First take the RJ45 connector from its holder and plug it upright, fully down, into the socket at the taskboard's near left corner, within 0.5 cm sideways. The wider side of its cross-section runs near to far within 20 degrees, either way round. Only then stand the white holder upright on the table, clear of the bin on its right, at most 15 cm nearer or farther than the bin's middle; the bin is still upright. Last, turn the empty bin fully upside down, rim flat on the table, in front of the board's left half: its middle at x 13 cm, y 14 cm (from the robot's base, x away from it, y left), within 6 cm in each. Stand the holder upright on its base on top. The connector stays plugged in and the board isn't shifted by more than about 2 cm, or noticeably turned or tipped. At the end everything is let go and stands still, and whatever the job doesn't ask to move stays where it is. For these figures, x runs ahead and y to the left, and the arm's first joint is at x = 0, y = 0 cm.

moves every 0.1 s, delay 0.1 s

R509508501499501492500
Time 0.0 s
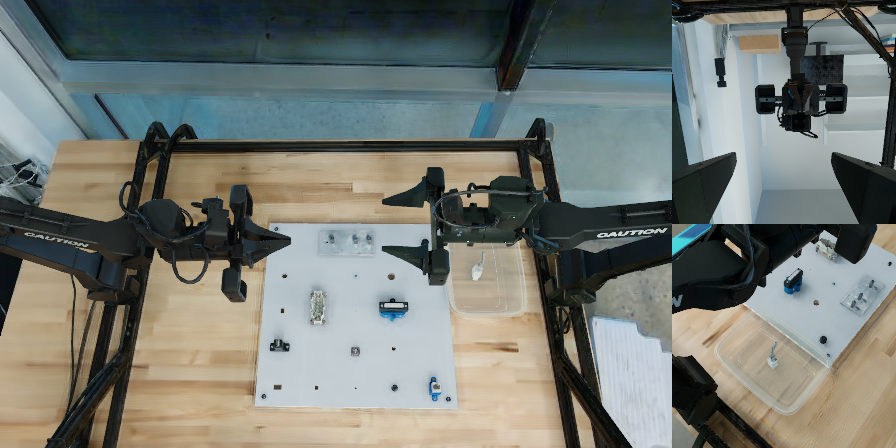C564 R512681335400506505495497400080

R517516502498501484500
R522521503498501480492
R522522504498502480492
R522520503498502481490
R522520503498502480494
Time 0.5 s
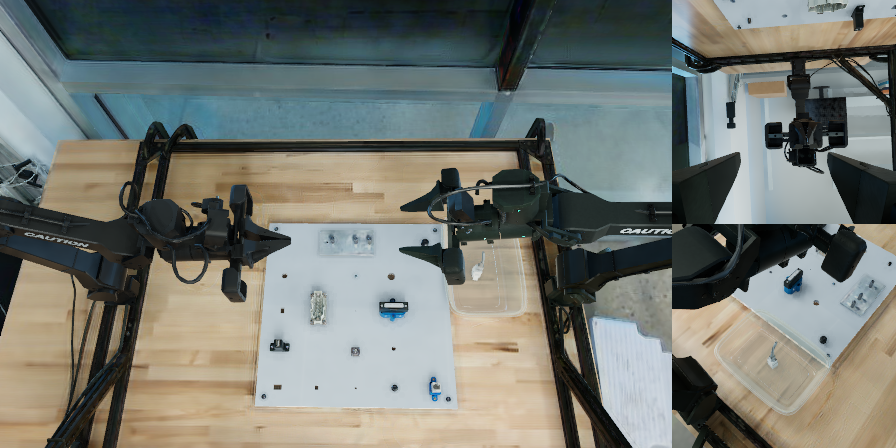C564 R521689336406533506492495400072

R522519503498501480493
R522520503498501480495
R522520503498502481493
R522520502498502481495
R522520503498502480493
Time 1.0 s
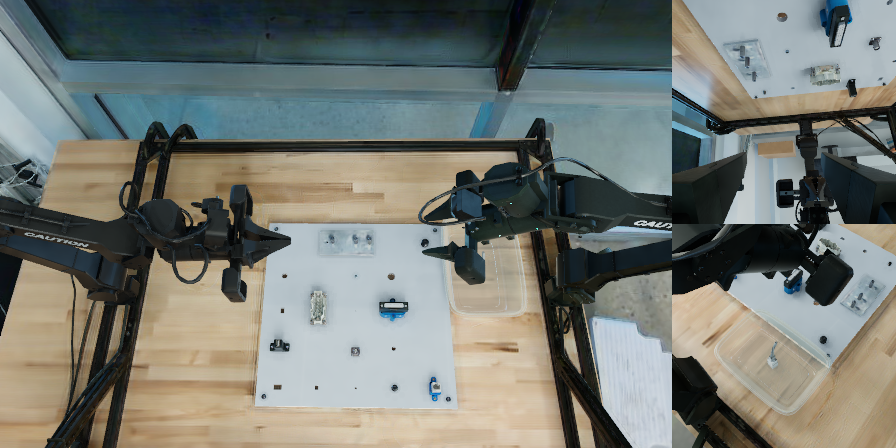C564 R533699337422563506487494401062

R523521503498501480495
R523521503498501480493
R522520503498501480500
R522519503498502480493
R523519503498502481500
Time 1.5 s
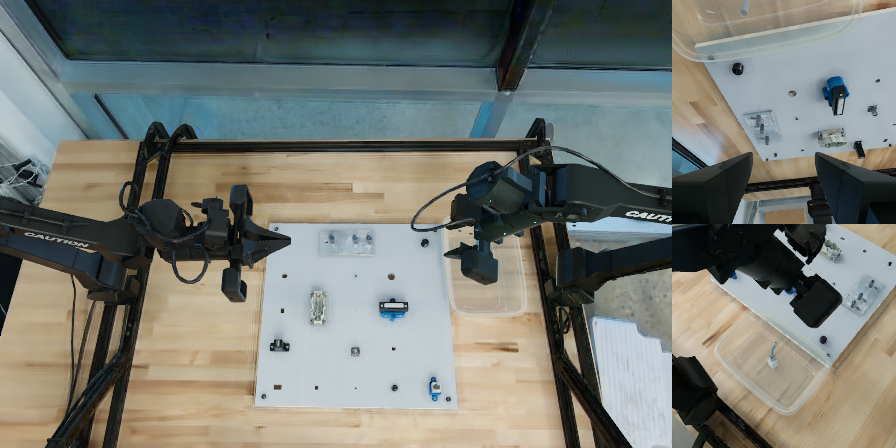C564 R544709339449586505482495402052

R523520504498502480493
R523520504498501480500
R513511502499500488500
R512510501499501490500
R513510501499501489500
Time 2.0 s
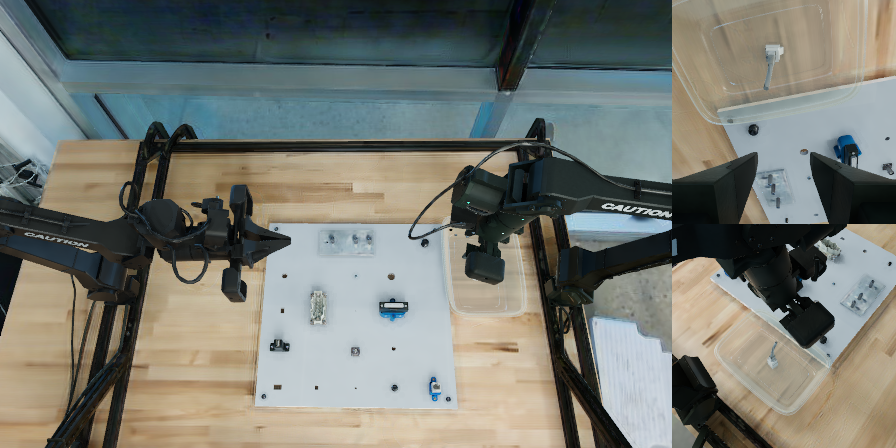C564 R554717340475597502479497402044

R515512502499501487500
R508507502499500493500
R506506502499500495492
R507506500499500494492
R507506500500501493495
